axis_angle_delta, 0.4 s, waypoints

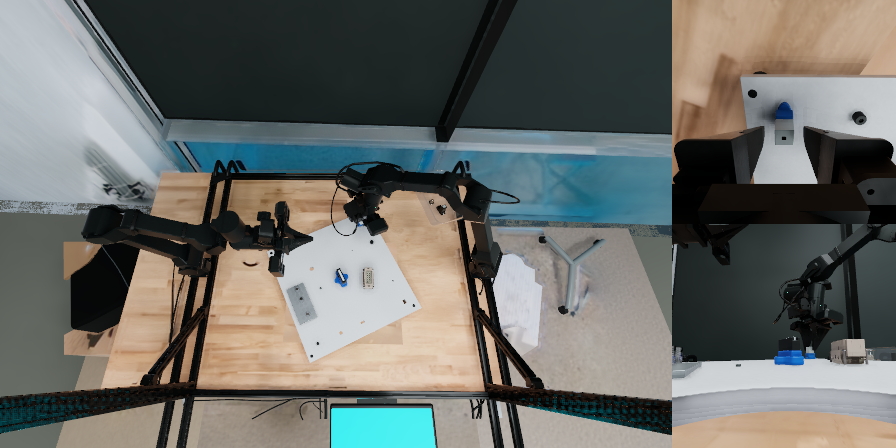R 384 -163 66, 15 7 -99, -43 90 0, 35. Camera 466 308 1040, 1 -42 -91, -100 -2 0

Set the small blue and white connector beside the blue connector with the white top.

position: 0.0 0.1 -0.1; rotation: -0.06 0.36 -0.93 0.4; gripper: 0.0
